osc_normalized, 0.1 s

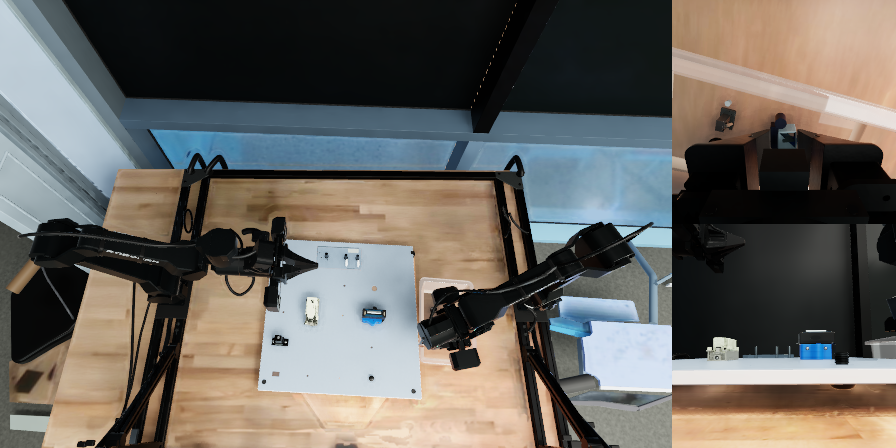R 211 90 19, 0 -1 -100, -20 98 -1, 23. Camera 485 293 1079, 1 -42 -91, -100 -2 0

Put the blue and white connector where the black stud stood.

[0.002, 0.000, 0.044, 0.000, 0.000, 0.000, 0.79]
